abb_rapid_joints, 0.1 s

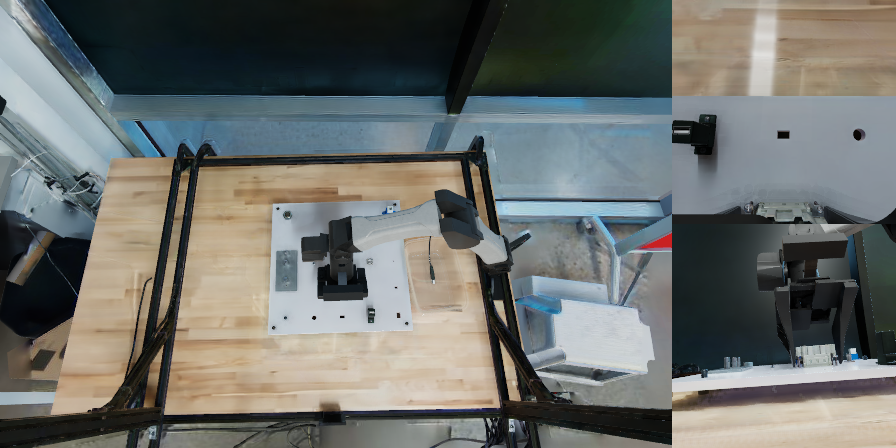R joints 2 127 103 -66 -33 -89, 427 67 43, -1 55 -84, 100 1 0, 72. Camera 439 317 1078, 0 -39 -92, -100 2 -1
MoveAbsJ [1.6,126.9,103.2,-65.6,-33.0,-89.1], vmax, fine, tool0;
g_MoveTo 72.2;

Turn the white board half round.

MoveAbsJ [1.6,126.9,103.2,-65.7,-33.0,-89.2], vmax, fine, tool0;
g_MoveTo 30.9;
